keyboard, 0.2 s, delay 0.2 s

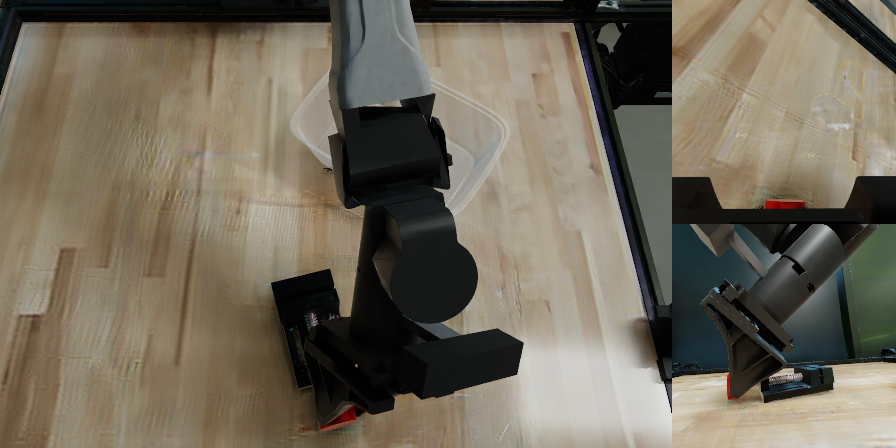R 6 557 100, -11 66 -75, -84 -47 -28, 31. Camera 584, 0 89 45, 100 0 0

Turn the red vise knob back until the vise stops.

> d1 f1 w1 k2 j8 x13
